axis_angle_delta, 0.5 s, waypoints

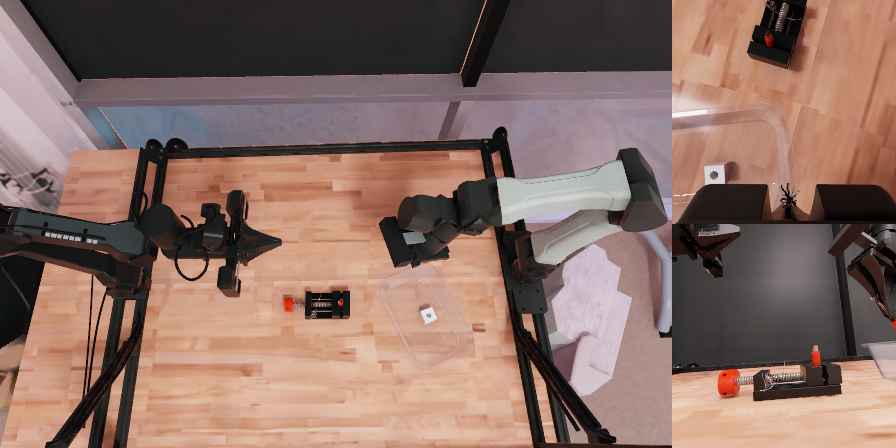R 255 0 118, 38 10 -92, 27 -96 0, 4. Camera 448 340 1055, -2 -41 -91, -100 2 1

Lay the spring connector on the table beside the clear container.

position: 0.2 -7.2 -3.9; rotation: -0.24 0.97 -0.07 35.4; gripper: 0.0
